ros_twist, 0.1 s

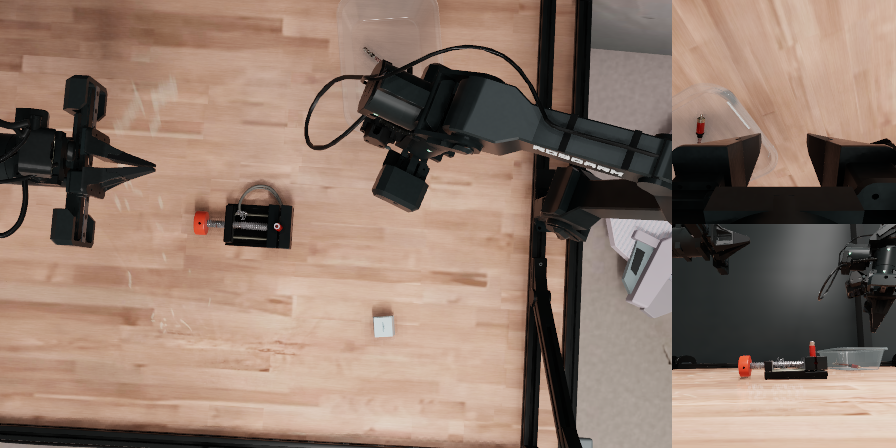R 241 -65 110, 23 -1 -97, 34 94 7, 41. Camera 321 118 1054, 1 -7 -100, -100 -7 0

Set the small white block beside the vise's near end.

twist: {linear: {x: 0.002, y: 0.068, z: -0.005}, angular: {x: -0.01, y: -0.11, z: 0.10}}
gripper: {position: 0.042}
